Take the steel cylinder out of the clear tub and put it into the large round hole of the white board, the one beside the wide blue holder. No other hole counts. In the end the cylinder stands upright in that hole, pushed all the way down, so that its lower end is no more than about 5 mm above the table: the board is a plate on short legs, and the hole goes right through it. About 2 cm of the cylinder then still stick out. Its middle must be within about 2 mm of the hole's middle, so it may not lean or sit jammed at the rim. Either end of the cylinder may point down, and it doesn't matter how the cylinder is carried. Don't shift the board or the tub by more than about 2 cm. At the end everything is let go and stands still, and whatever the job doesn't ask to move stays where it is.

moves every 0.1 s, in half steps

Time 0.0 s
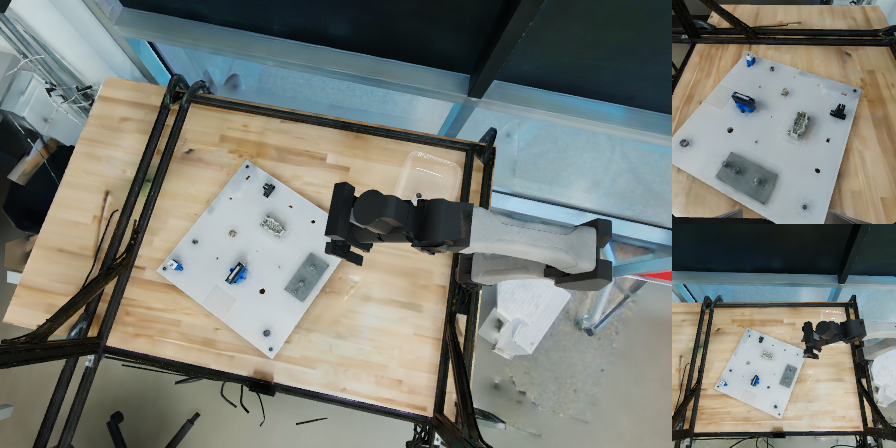C576 R497680294425565514519501598074

R522510513498508496463
R545518525496518494463
R569530536494526490477
R587546540490532484500
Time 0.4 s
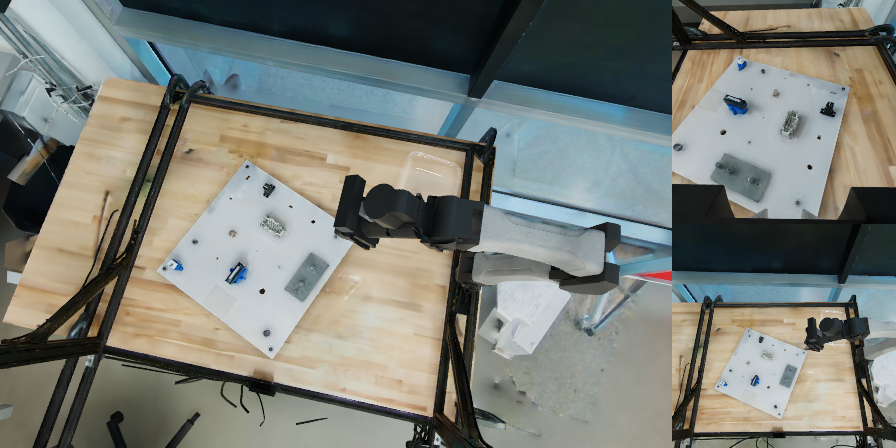C576 R502679297425563519526502597034

R587556538490532480508
R589562538487532476500
R591564536487534476500
R589560534487532476500
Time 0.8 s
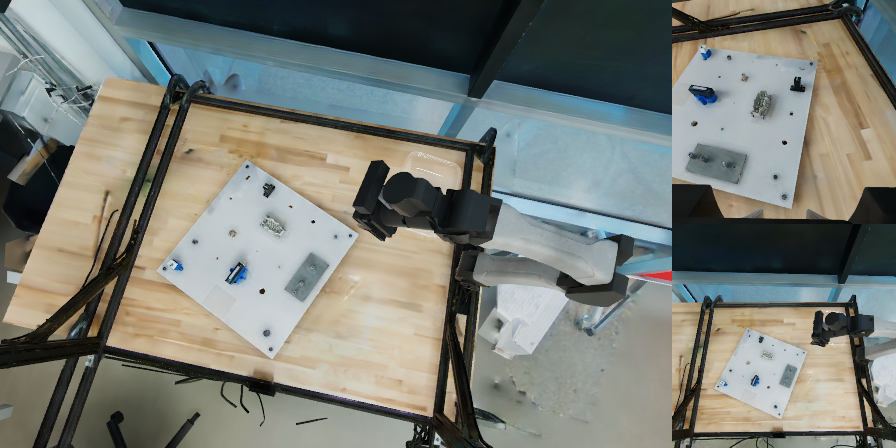C576 R513684304432568528541504591038

R591560532487532478500
R591560532485532478500
R589562530485532478500
R589562526485530478500
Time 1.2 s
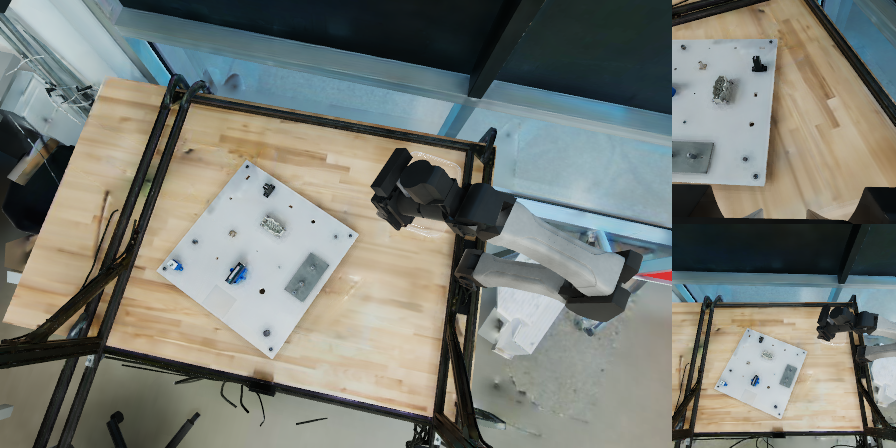C576 R525689312442573536557504582038

R587564524483530478500
R585562520484528480500
R583564520484528480500
R582566518484526480500
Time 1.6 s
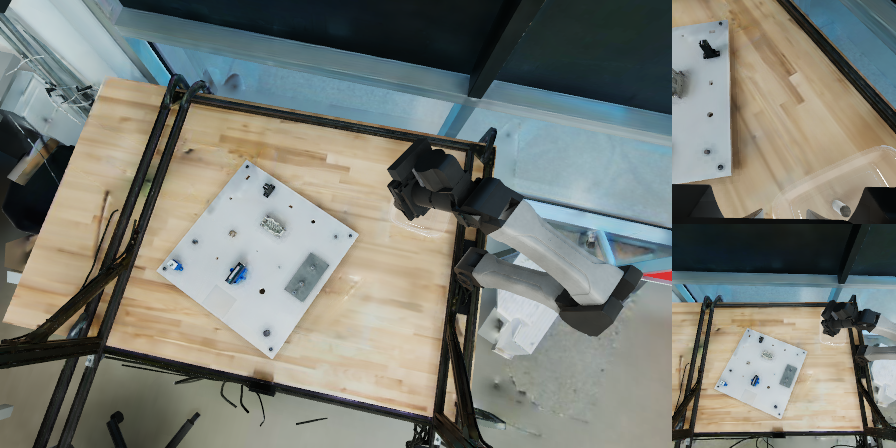C576 R536695318454578543571504570038

R576564516484522480500
R572566514484520482500
R564562508486518484500
R556560505486516486500
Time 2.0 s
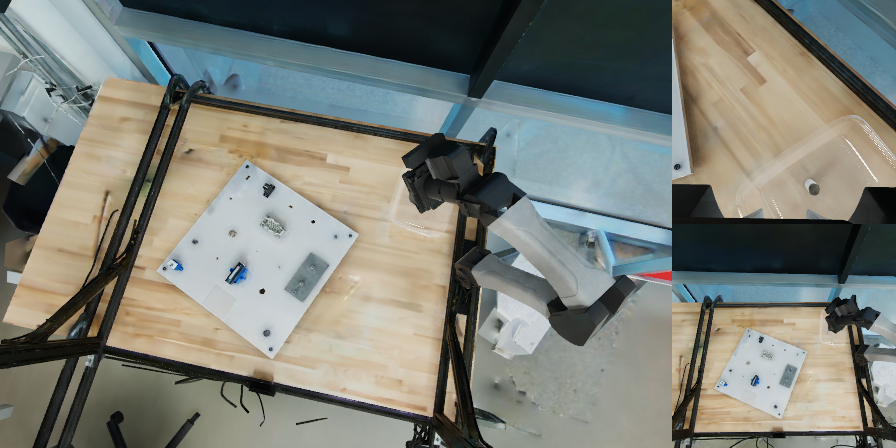C576 R547702323466583545581502558038

R544550503488512488500
R532540503490508492500
R526538503492506492500
R522538501492504492500
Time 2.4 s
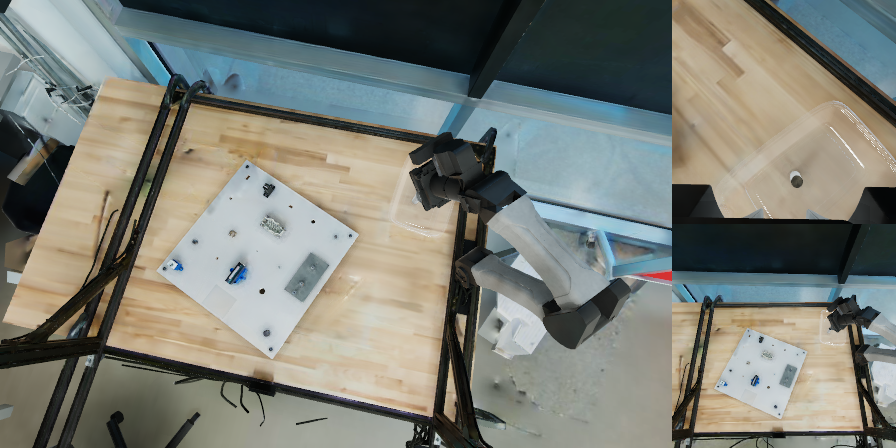C576 R552705325471584545585501553038

R518538500492504494500
R518536500492504494500
R518534500492504494500
R518534500492504494500
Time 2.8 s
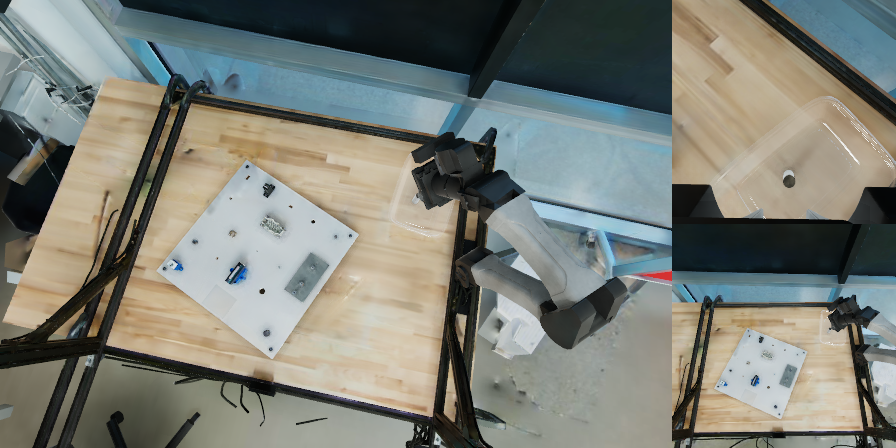C576 R554707326473585545587501550038

R518534498492504494500
R514530496492502494500
R510526494492500494500
R508524492492500494500
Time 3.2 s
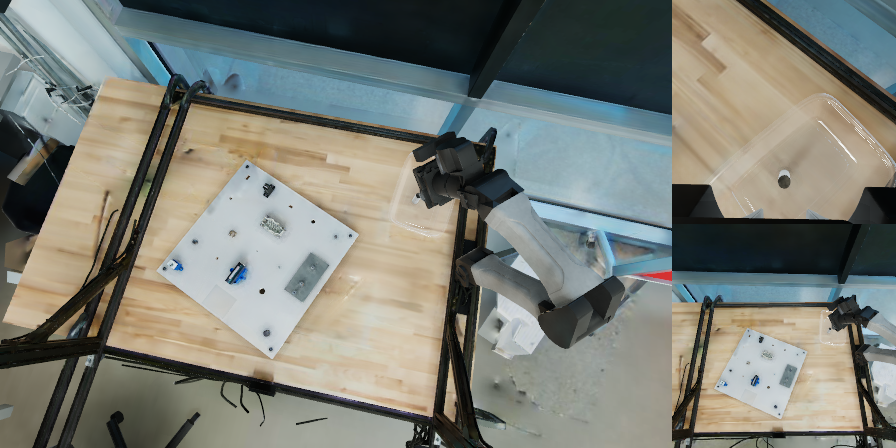C576 R555709326475586545588500548038

R508522492494500496500
R508520492494500496500
R508520492494500496500
R508518492494500496500
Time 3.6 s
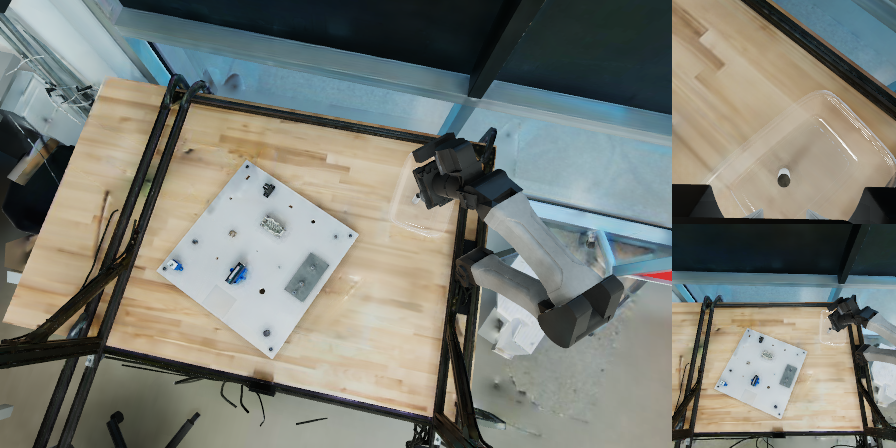C576 R555710326476586544588500548038

R506512494
R502508496
hold
hold
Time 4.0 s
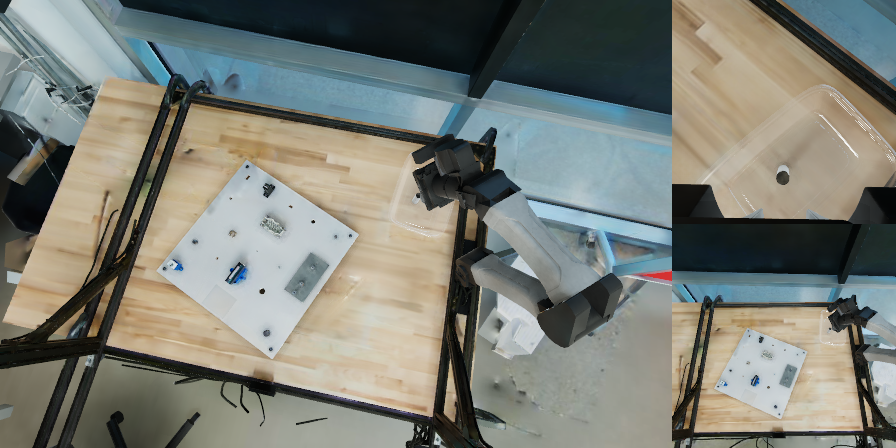C576 R556711326476587543588500548038

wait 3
R504510490
R506520480
R500538492
R490542510
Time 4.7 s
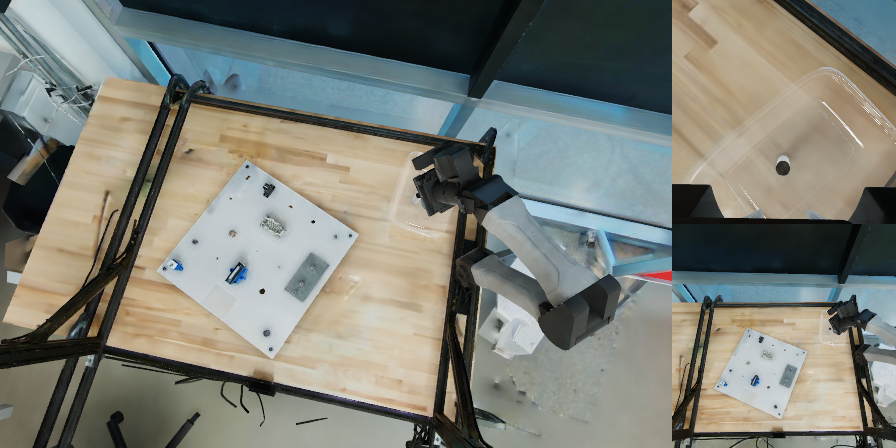C576 R557717323478589540588500548038

R483536526504500502500
R479530533506500504500
R479520533506500504500
R481518528508500504500
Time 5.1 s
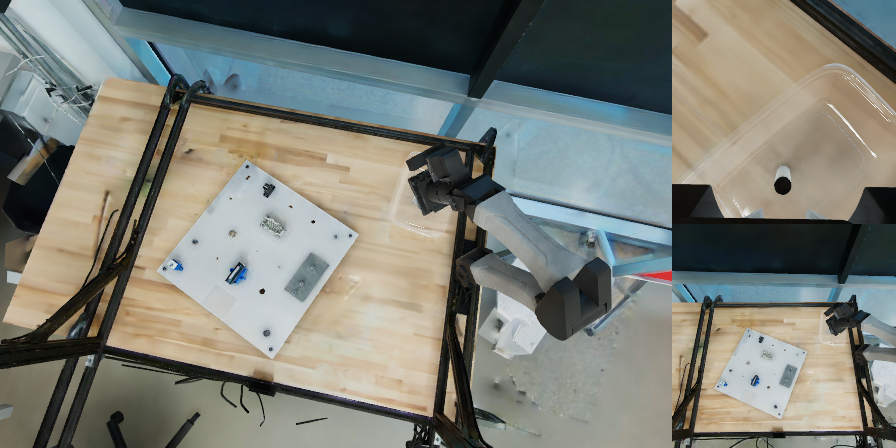C576 R556723325478589539588500548038

R485514524506500504500
R486512520506500504500
R488508518504502504500
R490508516
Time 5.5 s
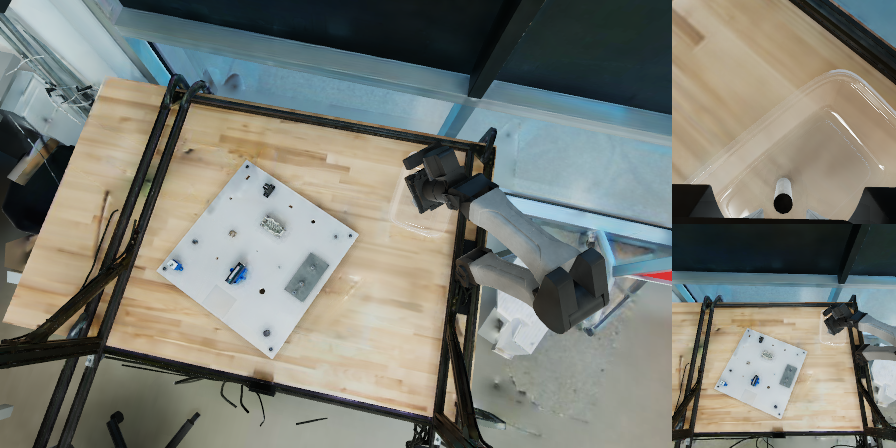C576 R555726327478589540587500549038

R490510516
R490512514
R492508512
R494502510
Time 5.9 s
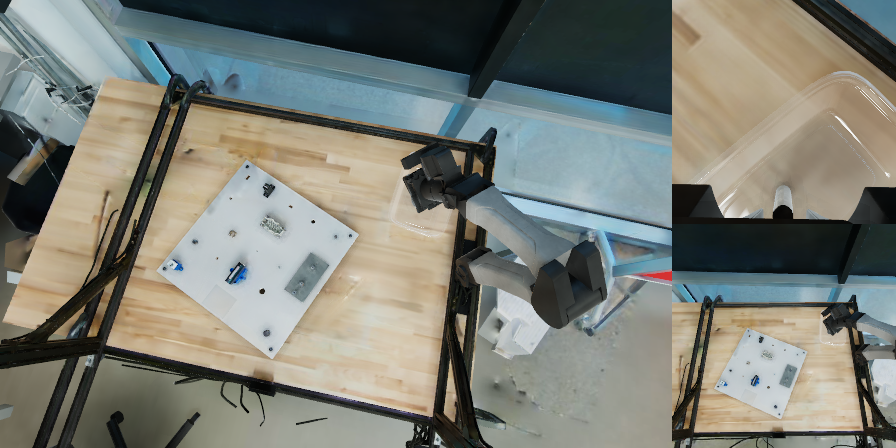C576 R554728328478589540587500549038

R494496508
R494496506
R496496506
R498498504
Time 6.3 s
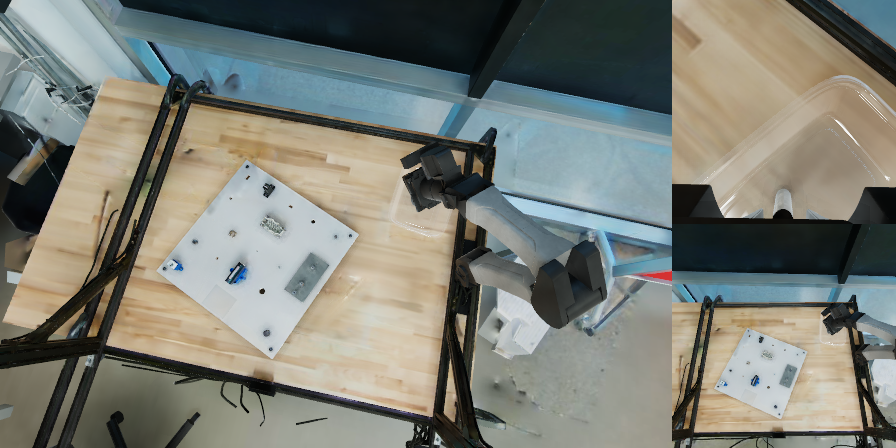C576 R554728329477588541587500549038

R498498504
hold
hold
hold
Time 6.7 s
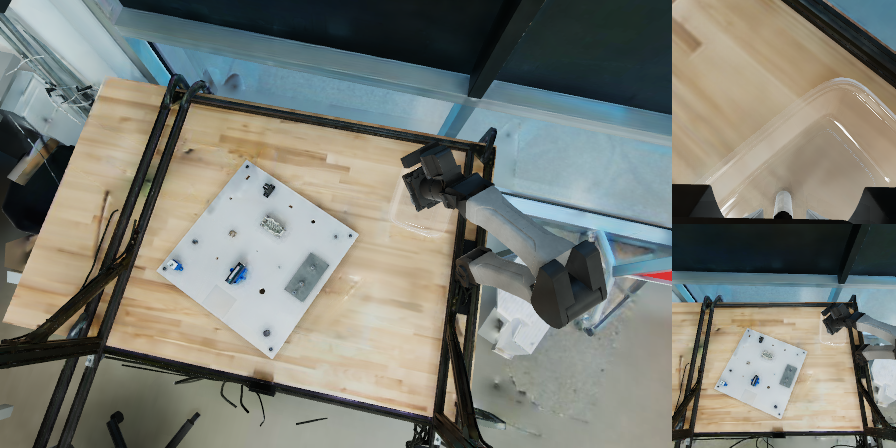C576 R553728329477588541588500548038

R500498500500500500463
R500498500500500500463
R500498500500500500477
R500498500500500500488
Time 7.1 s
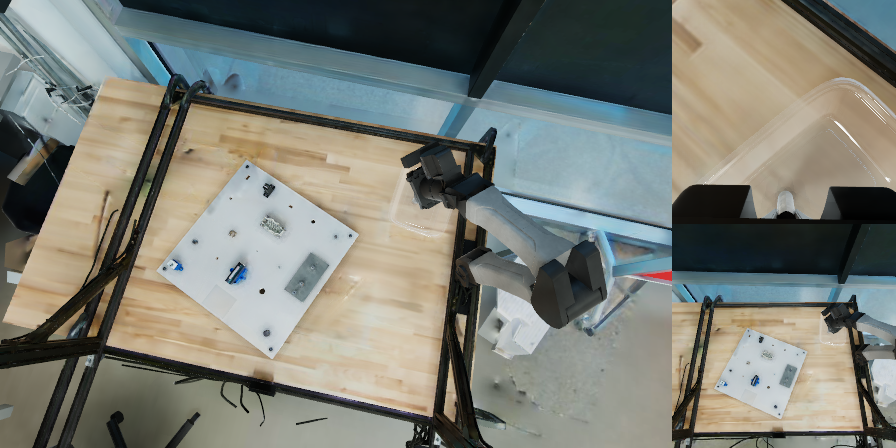C576 R553728329477588541588501548013

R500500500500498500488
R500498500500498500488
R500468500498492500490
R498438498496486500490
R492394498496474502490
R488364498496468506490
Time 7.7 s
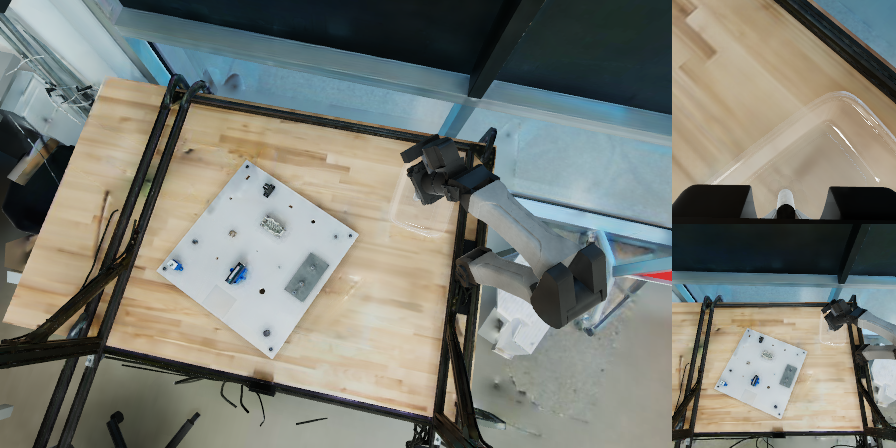C576 R552718331474588539585501553007

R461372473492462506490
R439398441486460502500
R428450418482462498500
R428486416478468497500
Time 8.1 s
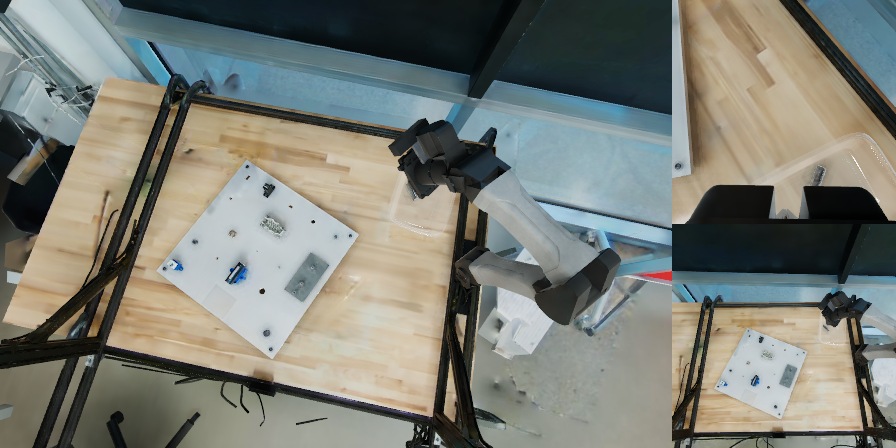C576 R541701326463587533572504569000

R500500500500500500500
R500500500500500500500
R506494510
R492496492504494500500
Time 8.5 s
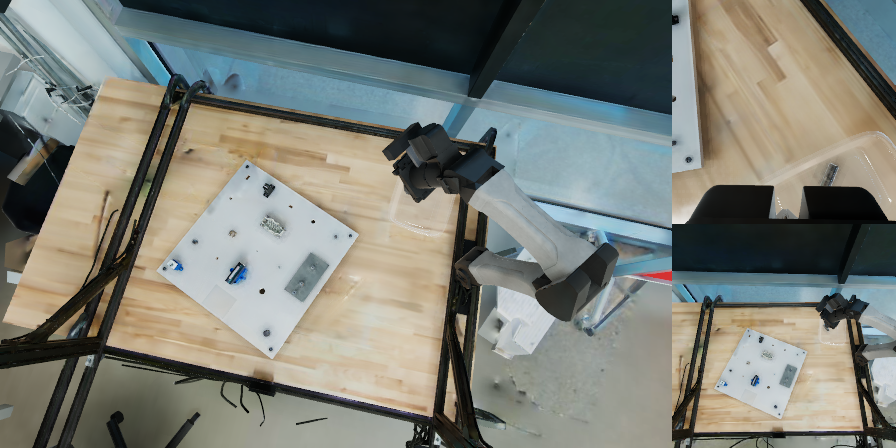C576 R540702325464588530571505570000

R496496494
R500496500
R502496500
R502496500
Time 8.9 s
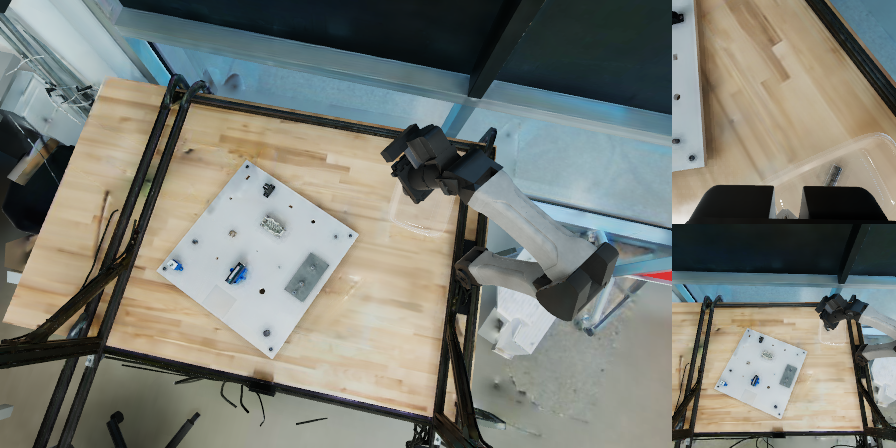C576 R539702325463588530571505571000

R514508506504508502527
R526524509504518500527
R544544513506532500522
R557556521506544498500
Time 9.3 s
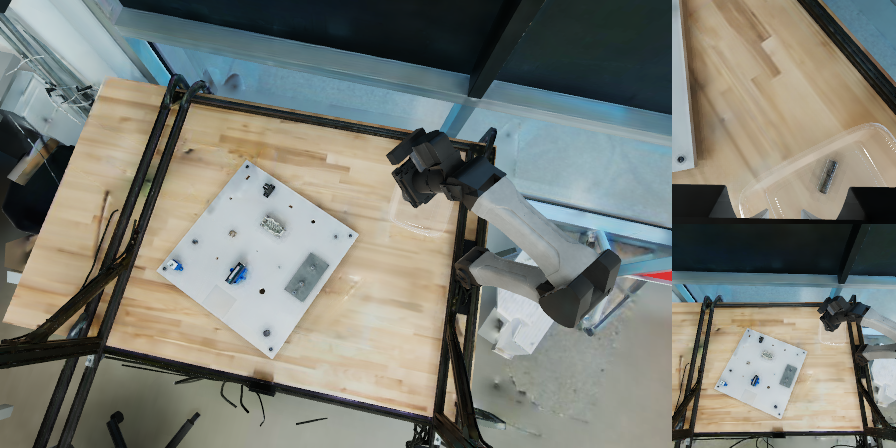C576 R543706324466588534576504565028

R557564525508550500500
R549560529510550502500
R531542527510538502500
R519534526510534504500
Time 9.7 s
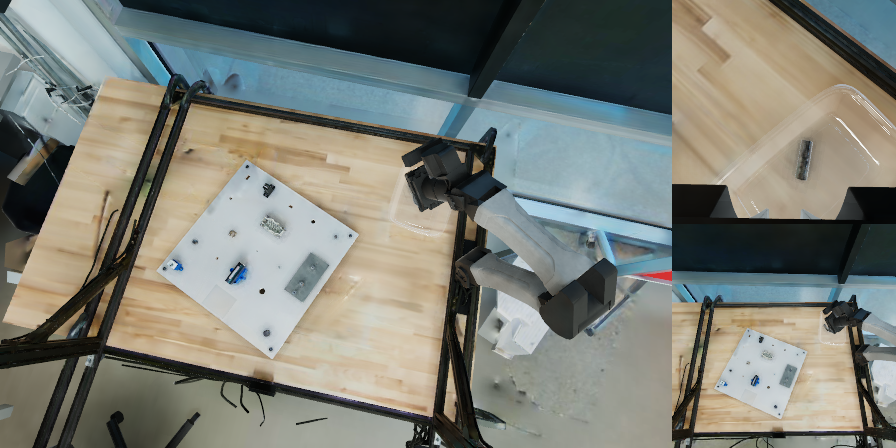C576 R551716326476588542588502548028

R511530526512530504500
R512534520510530504500
R514532516508528502500
R508522516506522502500
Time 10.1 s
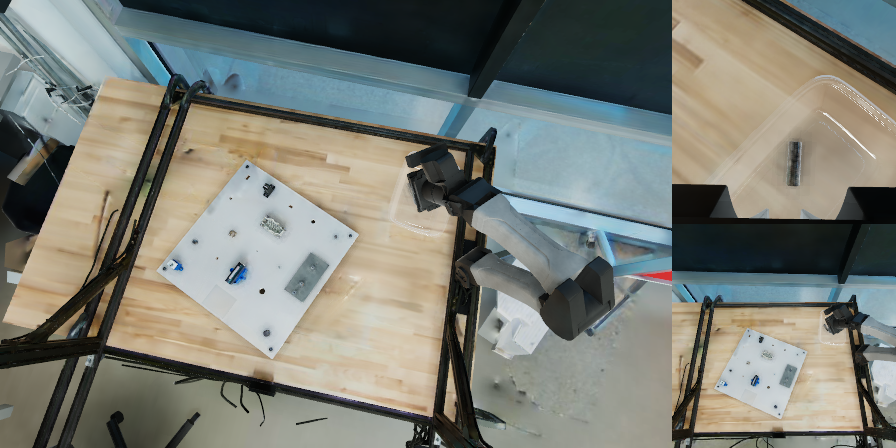C576 R553722327481586547593500537028

R504516516506518502500
R502514512506516502500
R504520508504516502500
R506524504502516500500
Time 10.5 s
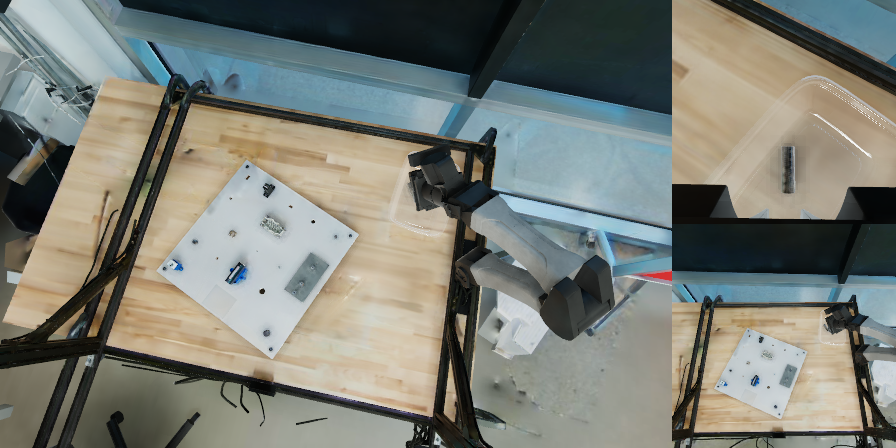C576 R554724328483585551595501530028

R506524504502516500500
R504518506502512500500
R502512504502508500500
R500508504
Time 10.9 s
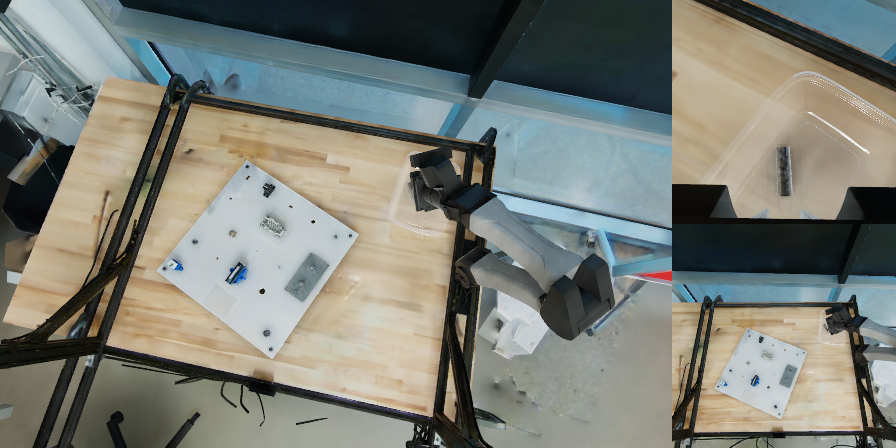C576 R554725329485584553597501526028

R500508502
R502508500
R504510498
R504508498
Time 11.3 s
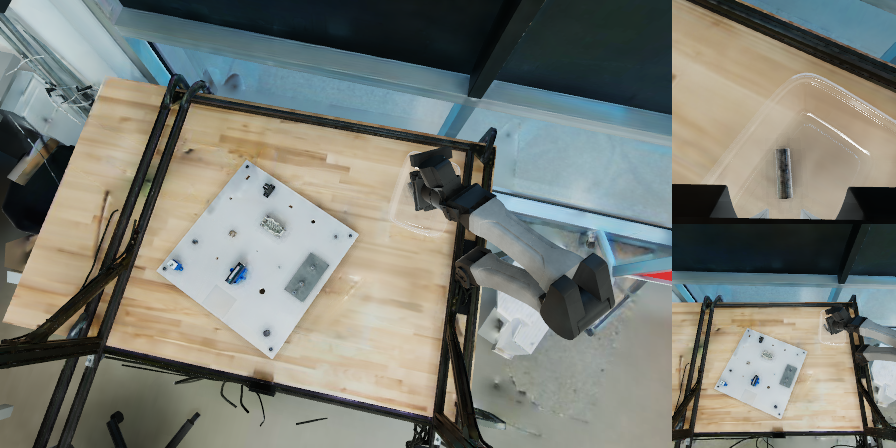C576 R554726329486584553597500525028

R502506498
hold
hold
hold
R498514506498500498500
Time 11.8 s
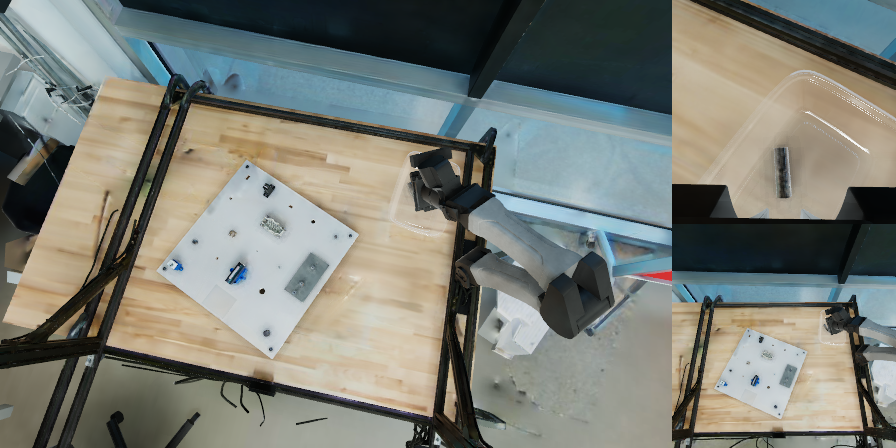C576 R554727329487584553597500524028

R498526512
R498532514496500498500
R498522512
R494512516
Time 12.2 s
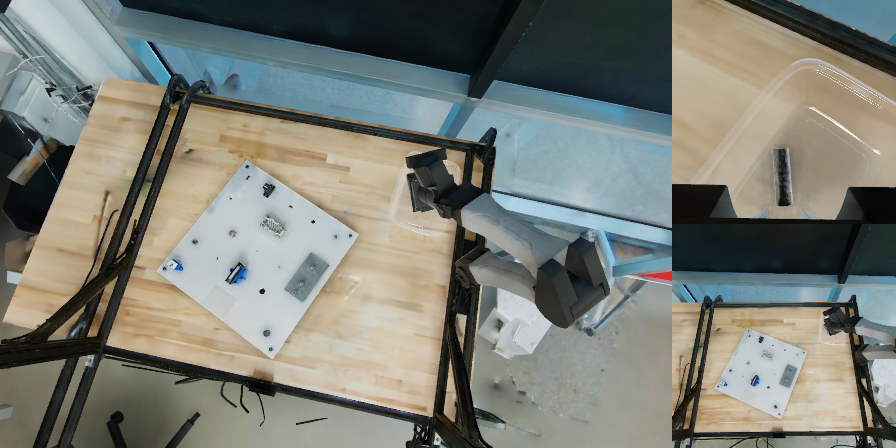C576 R554732330489586550597499524028

R492508518
R494512518
R494514516
R496510514
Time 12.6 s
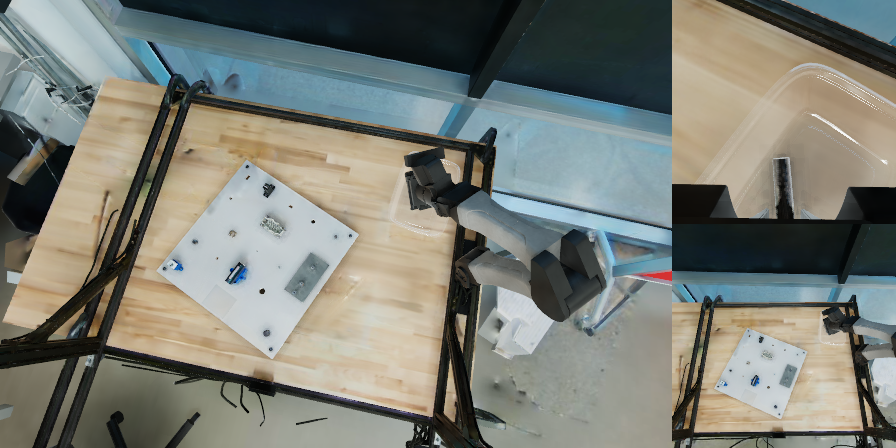C576 R553734332489585551597499524028

R494508514
R494506514
R496504510
R498504506
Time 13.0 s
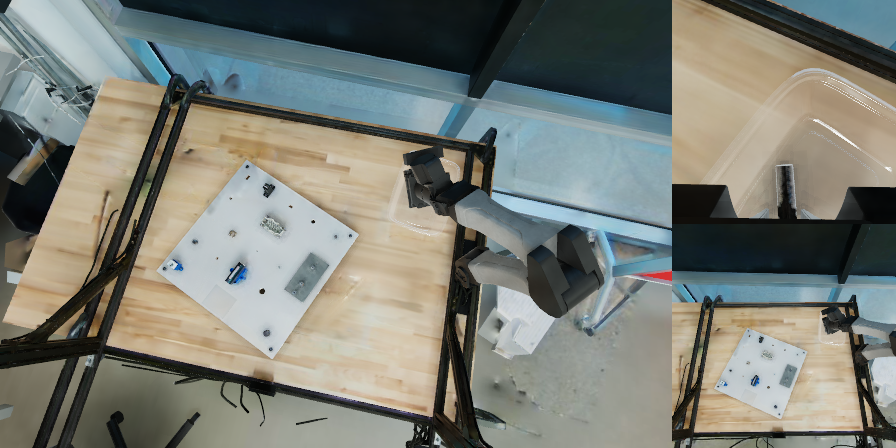C576 R552734333488584552597500523028

R500504502
R502504500
R502504500
R502504500
R500504500
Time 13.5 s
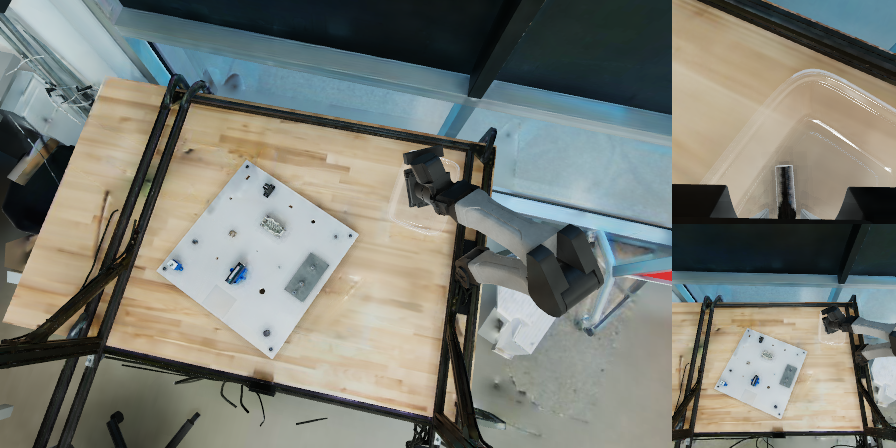C576 R552734334488584552597500524028

R502504498
R502504496
R502504496
R502500496
R502496496
R502498496496498498473
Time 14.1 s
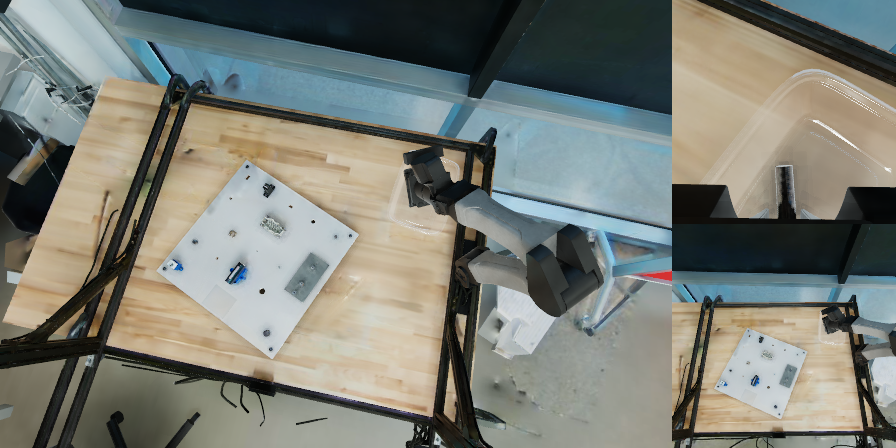C576 R552734334487584552597500524021

R502498496496498498473
R502498496496498500486
R502498496496498500487
R502498496498498498487
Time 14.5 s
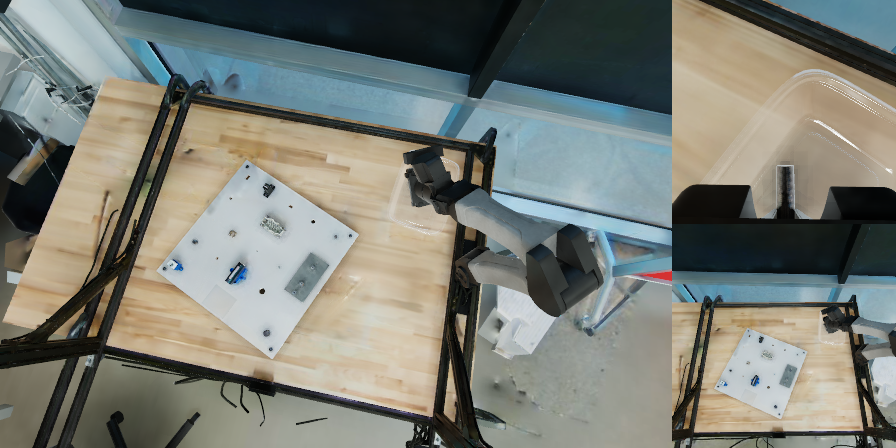C576 R552734334487584552597500525013

R502496496498500498487
R504492492
R504486490
R505482478498512498490
R509480468498526498490
R511480464498542498490
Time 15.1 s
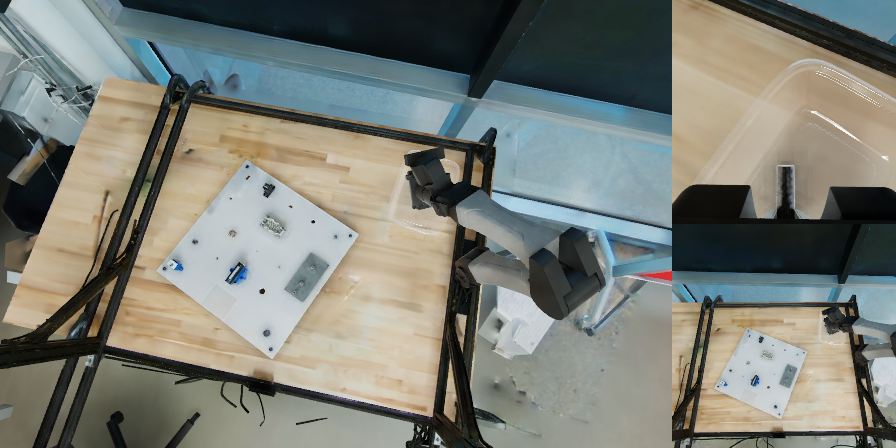C576 R553734331490585551598499520013

R513482466500552500490
R515484472502560500490
R515482478506558500490
R514480486506548500490
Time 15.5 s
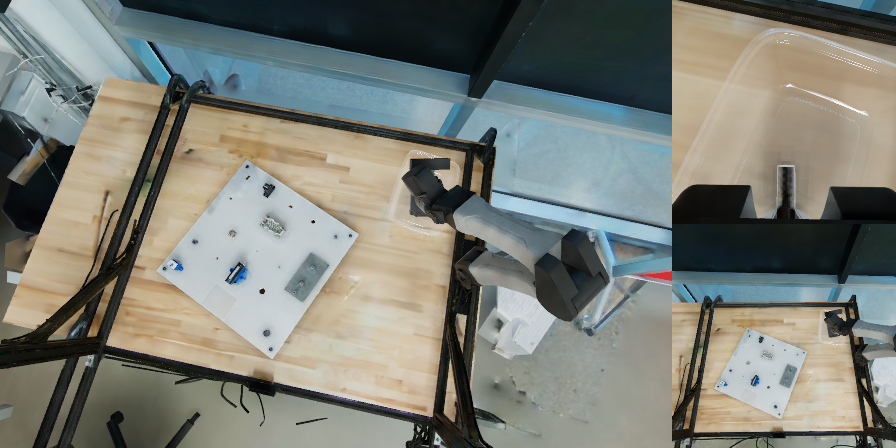C576 R554734326503586551600498498013

R514480488506548500490
R512482490506552502490
R508486494506550500490
R504490502506546500490
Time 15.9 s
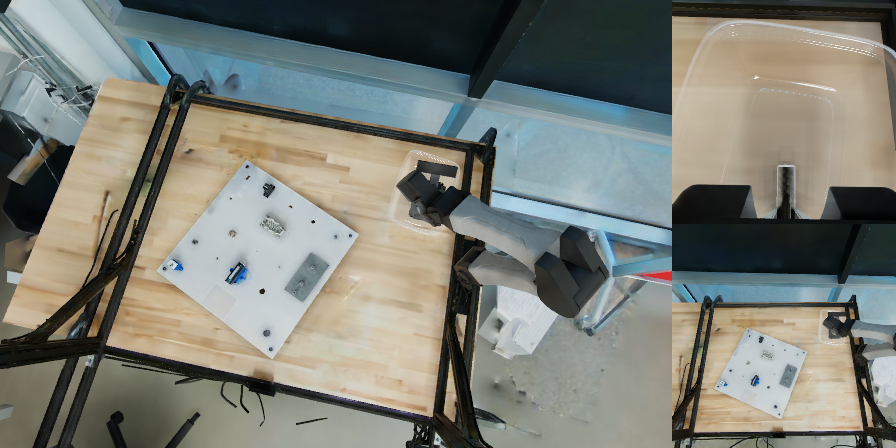C576 R555734323514586549597498477013

R504492504506532500490
R504496504506522502490
R504496506506514502490
R502496506506510500490
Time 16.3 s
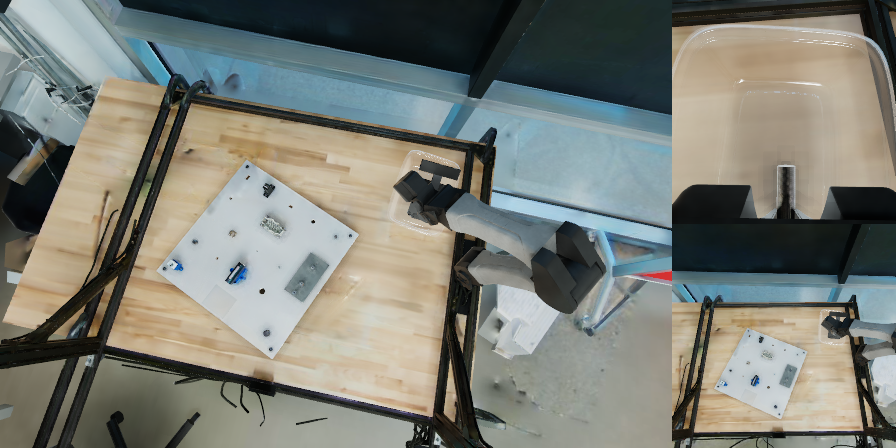C576 R555734323518586548595498468013

R502496504506506498490
R502496504504504498490
R502496504504504498490
R502496504504504498490
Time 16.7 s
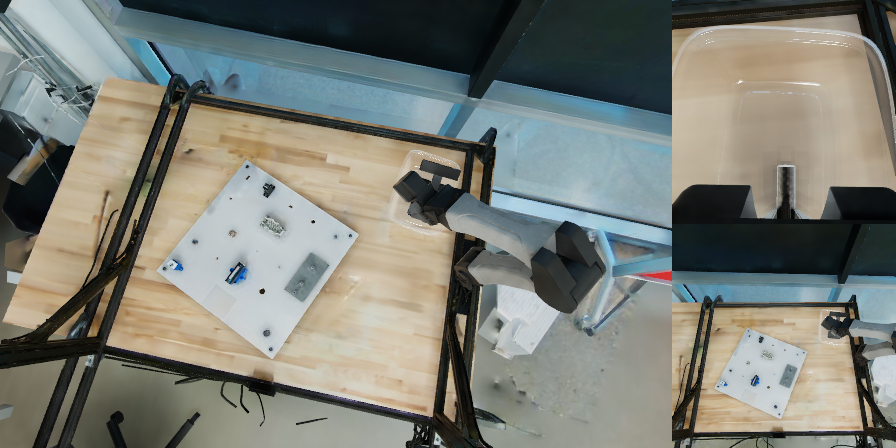C576 R555734323518586548594499467013

R502496504
R502496504
R502496504
R502496502
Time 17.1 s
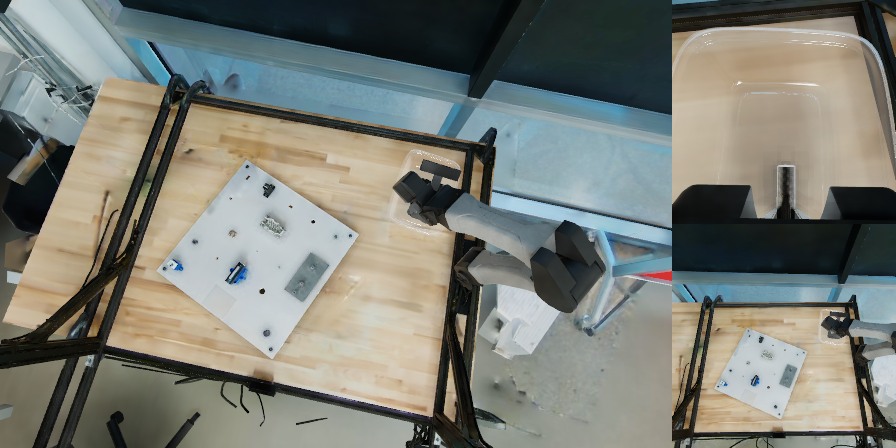C576 R556734324519585549594498466013

R502496502
R502496500
R500496500
R498496500
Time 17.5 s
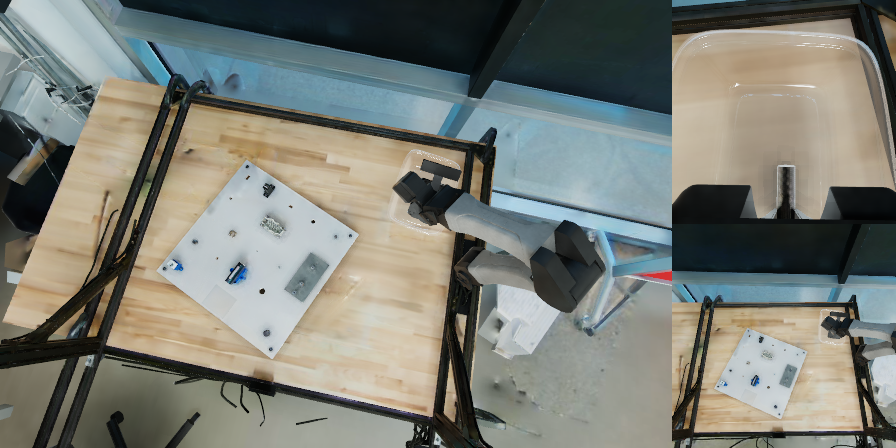C576 R556734324520585549594498465013

R498496500
R498494500500500502520
R498492500500500502520
R498482502496498504519
R494474504492498508500
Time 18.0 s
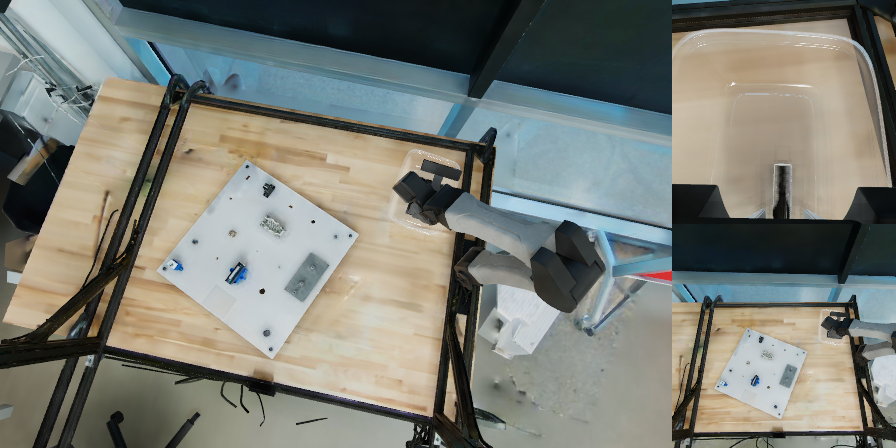C576 R557733324521585548594496465033

R490466508480498514500
R492464510466496519500
R492472508457492521500
R492484502449488521500
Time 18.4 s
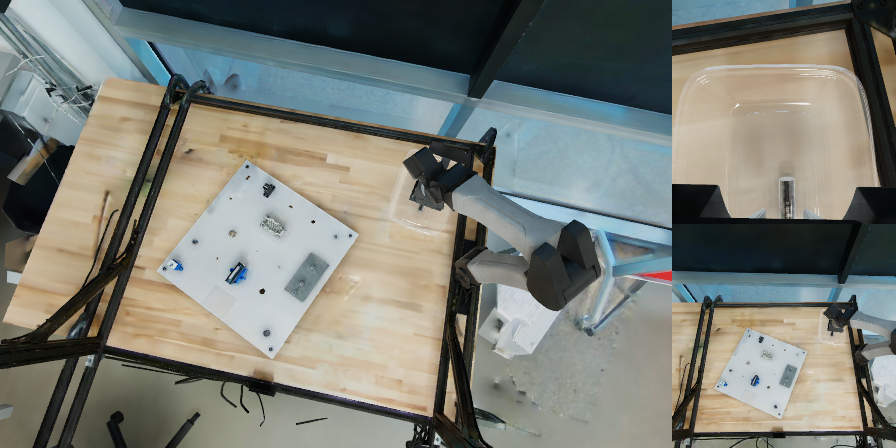C576 R557727329517591537592499462033

R490496492449484521500
R490500490451484521500
R488500488461486521500
R488500490463486521500
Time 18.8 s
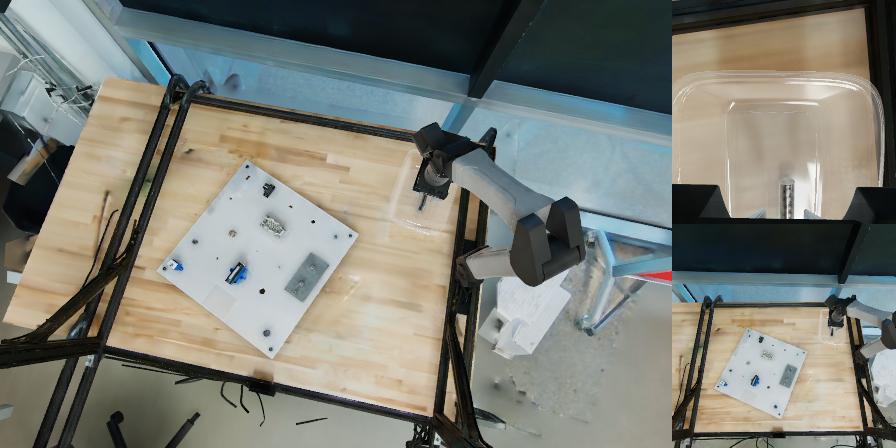C576 R558726330510598517593497464033

R488500494465488521500
R488500496468490519500
R488500498474492517500
R488498492484492514500
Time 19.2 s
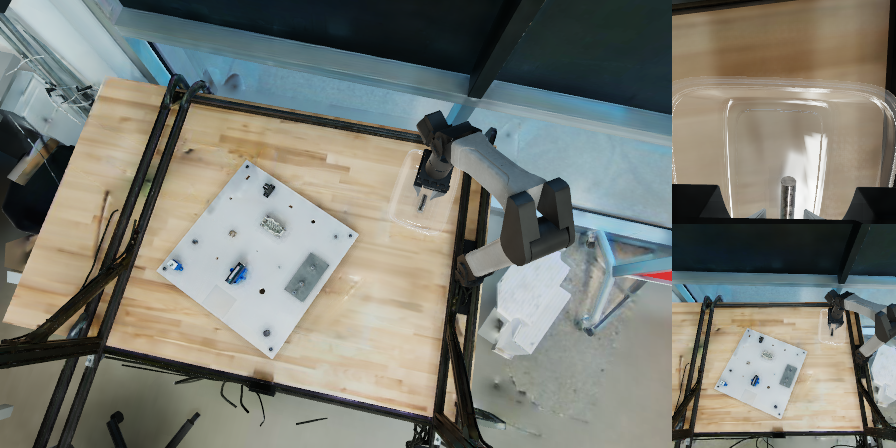C576 R558727330505600503594497467033

R490498492490494512500
R490498494494496510500
R492500498496498508500
R492500502498498508500
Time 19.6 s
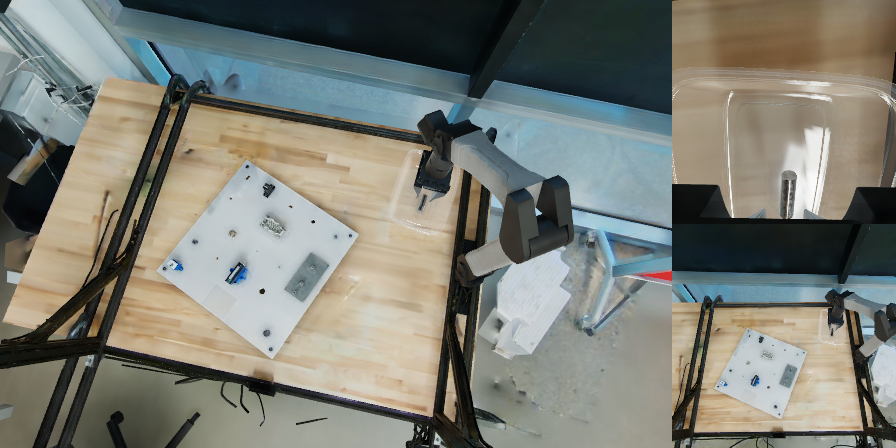C576 R557726329502600500595498469033

R492500504500498506500
R494500504
R494500504
R496502504
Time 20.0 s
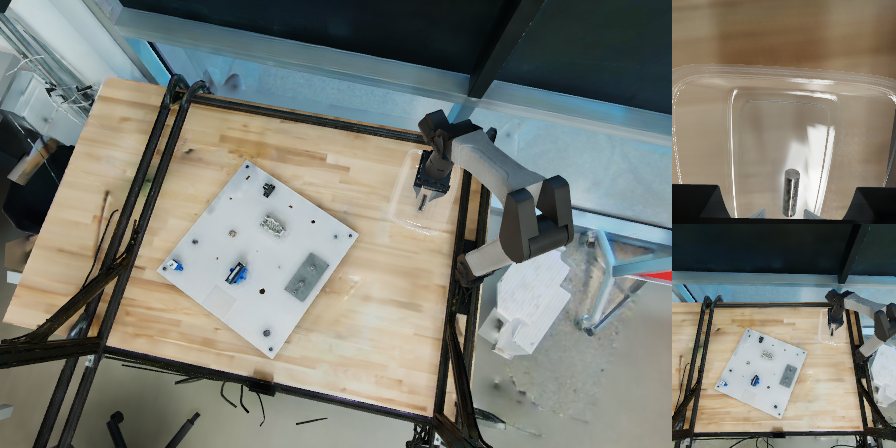C576 R556726329500600499595500469033

R498502504
R498502504
hold
hold
